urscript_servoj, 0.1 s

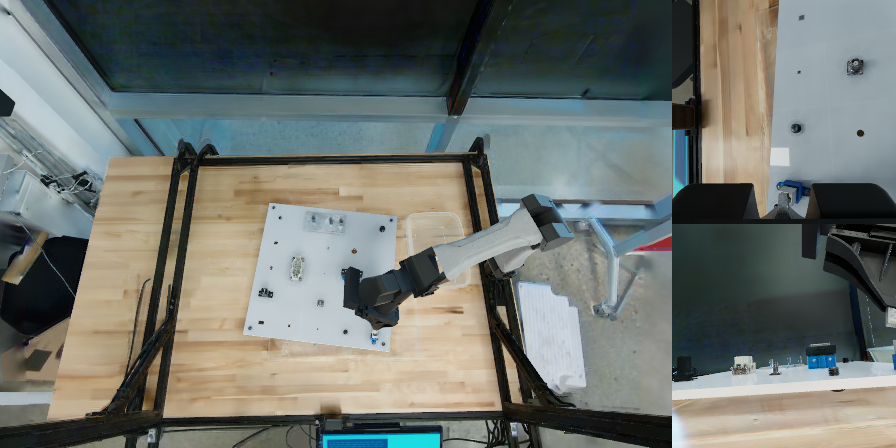R joints 18 95 71 -35 -8 30, 348 163 107, 44 30 -85, -7 -93 -36, 6. Camera 456 296 1066, -1 -39 -92, -100 1 1
servoj([0.3217, 1.6512, 1.2394, -0.6091, -0.1384, 0.5150])
rq_move(233)

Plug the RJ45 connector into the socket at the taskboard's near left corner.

servoj([0.3226, 1.6495, 1.2382, -0.6073, -0.1408, 0.5125])
rq_move(255)
